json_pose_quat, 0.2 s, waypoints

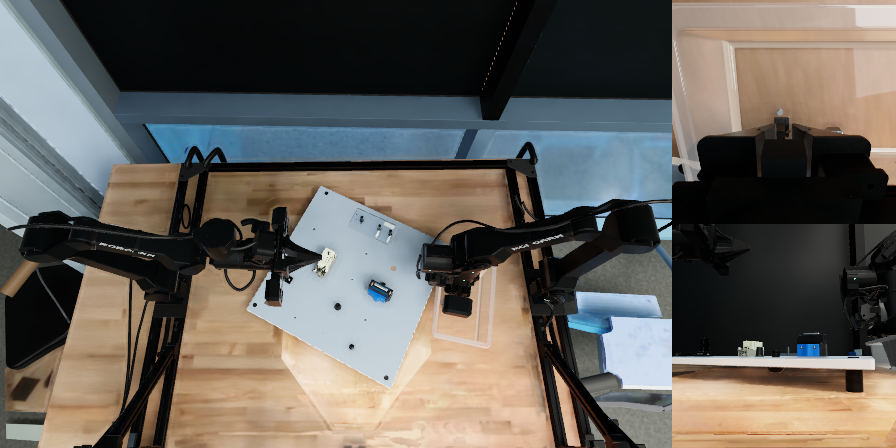R 215 -16 20, 0 -1 -100, 20 98 -1, 11. Camera 480 311 1054, 2 -43 -90, -100 -1 -2
{"arm": {"position": [0.215, -0.016, 0.020], "rotation": [0.001, -0.099, -0.995, 0.004], "gripper": 0.011}}

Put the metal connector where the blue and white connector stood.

{"arm": {"position": [0.215, -0.016, 0.032], "rotation": [0.000, -0.099, -0.995, 0.004], "gripper": 0.000}}
